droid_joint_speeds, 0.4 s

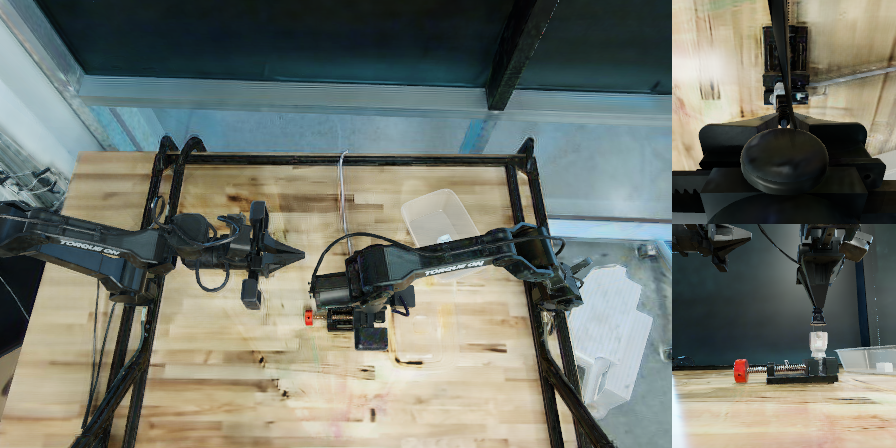R joints 9 123 112 -79 3 -172, 415 57 126, 1 -4 -100, 2 -100 4, 10. Camera 472 299 1040, 1 -42 -91, -100 -2 0

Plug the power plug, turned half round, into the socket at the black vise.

[0.00, 0.00, -0.07, 0.06, 0.00, 0.00, 1.00]
